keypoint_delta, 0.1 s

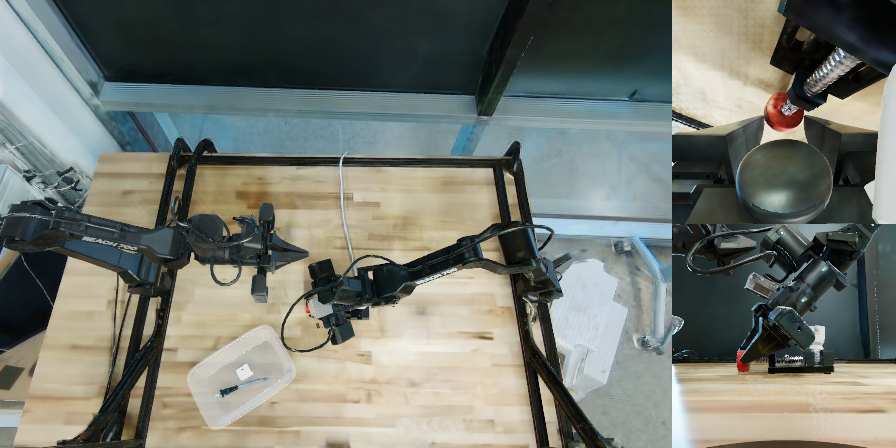R -58 993 243, -68 73 2, 30 31 -90, 37. Camera 1025, 0 91 42, 100 0 0

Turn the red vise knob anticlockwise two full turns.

R500500501518518494482482500
